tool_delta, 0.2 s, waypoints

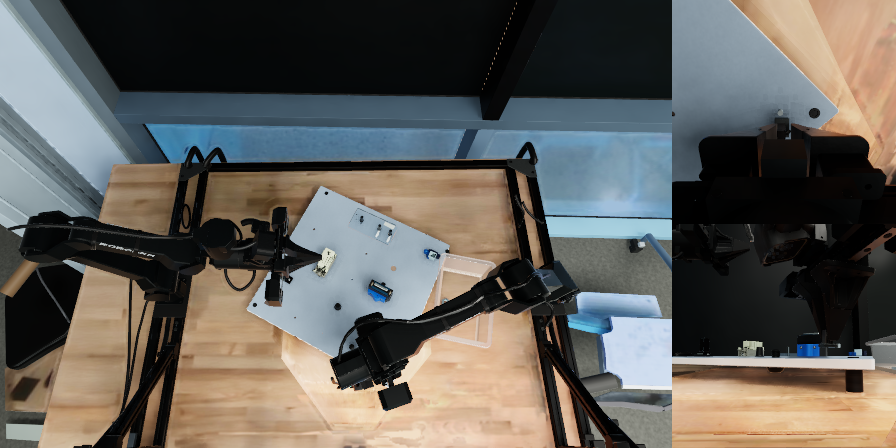R 78 993 132, 0 100 1, 30 1 -95, 11. Camera 1054, -2 90 43, 100 2 0

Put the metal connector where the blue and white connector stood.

R500500506500500502489
